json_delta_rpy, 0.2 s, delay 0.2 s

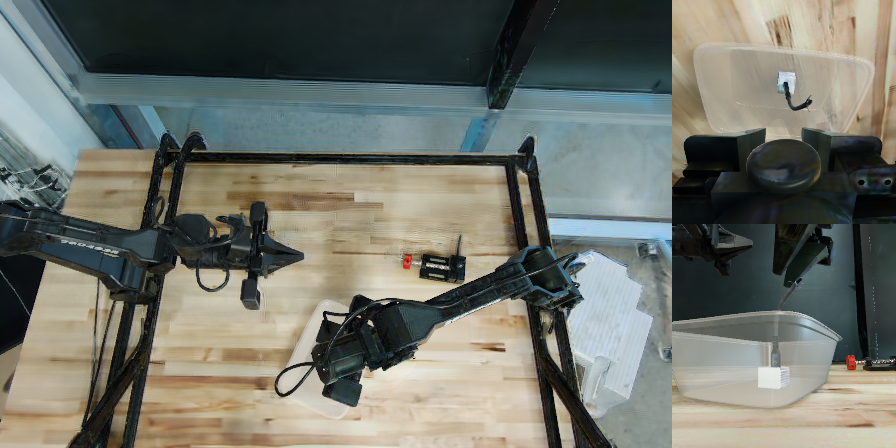R 461 148 138, 36 -7 -93, 29 96 3, 36. Camera 465 296 1044, 1 -42 -91, -100 -2 0

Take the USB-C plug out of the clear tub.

{"arm": {"position": {"x": 1.5, "y": 0.0, "z": -5.7}, "rotation": {"roll": 0.2, "pitch": 1.4, "yaw": -0.4}}}
